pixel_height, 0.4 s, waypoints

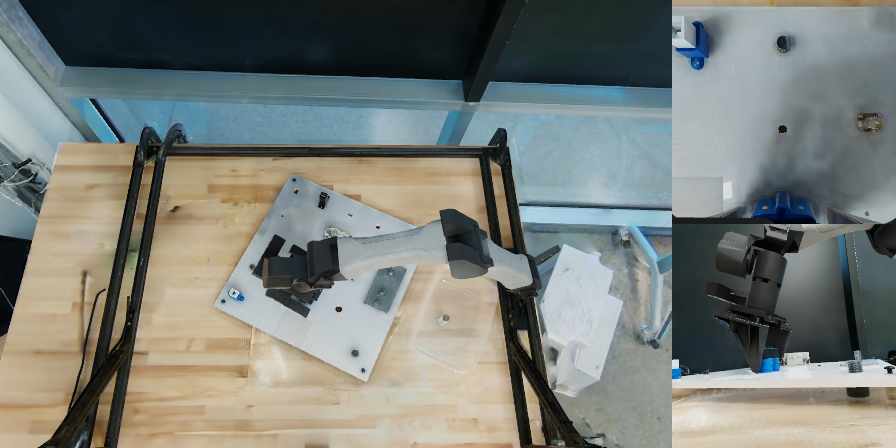R -38 1025 271, -30 94 16, 44 -2 90, 74. Camera 1067, 2 92 40, 100 -2 0

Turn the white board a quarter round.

R308292049499499503500
